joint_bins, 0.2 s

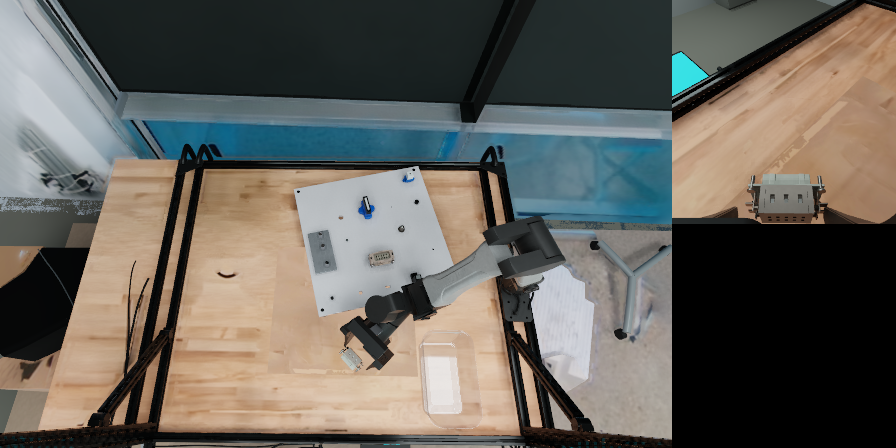R joints 17 110 51 22 -23 -15, 410 188 18, 58 59 -56, 71 -71 -2, 74. Camera 464 311 1047, 1 -42 -91, -100 -2 0

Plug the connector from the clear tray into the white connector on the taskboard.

129 132 131 130 129 129 254
